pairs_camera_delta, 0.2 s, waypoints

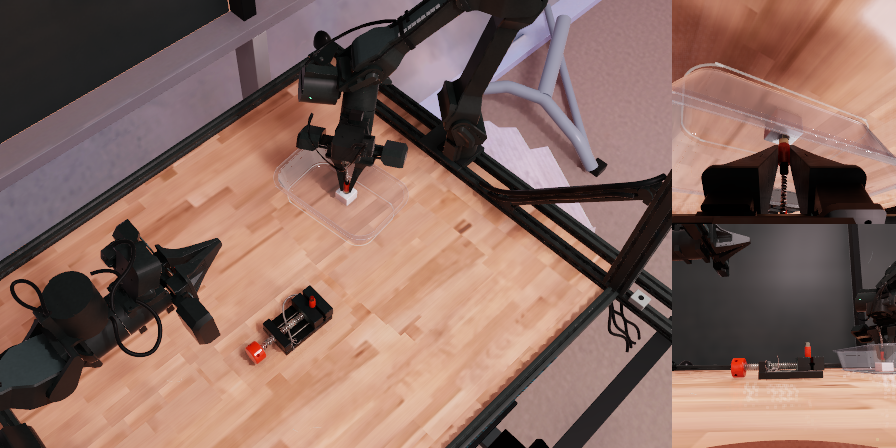R 20 -69 1281, -13 89 44, 97 20 -13, 10. Camera 1064, 0 -56 -83

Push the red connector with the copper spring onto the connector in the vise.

position x=-1 y=-13 z=-19 rotation rx=-0.3 ry=+0.2 rz=+0.2 grip=-10
